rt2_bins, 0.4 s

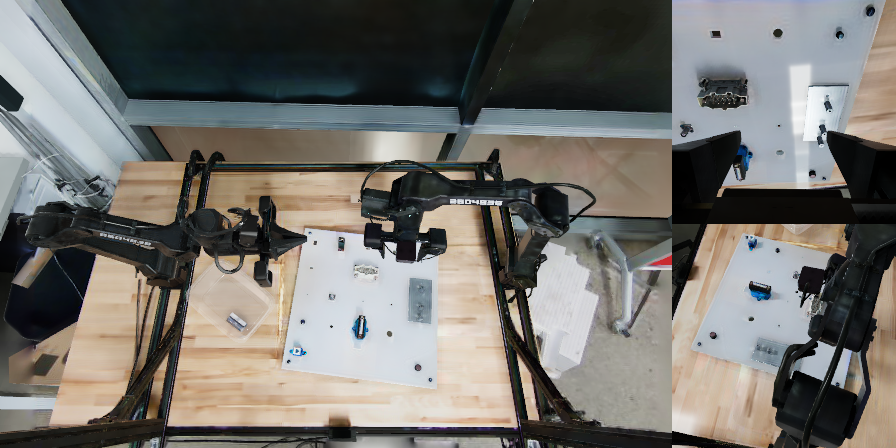R 314 -19 152, -1 28 -96, -99 11 4, 79. Camera 469 302 1031, 1 -42 -91, -100 -1 0

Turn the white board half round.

1 128 128 128 128 128 128 1
